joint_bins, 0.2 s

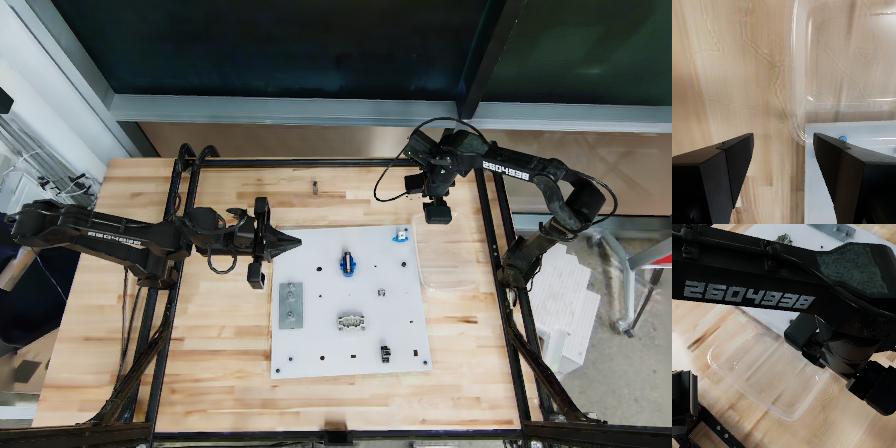R joints -40 90 67 -64 -3 -41, 221 -175 104, 7 1 -100, -1 100 1, 44. Camera 466 316 1010, 0 -43 -90, -100 0 0

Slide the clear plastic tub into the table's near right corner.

124 118 109 128 134 120 148
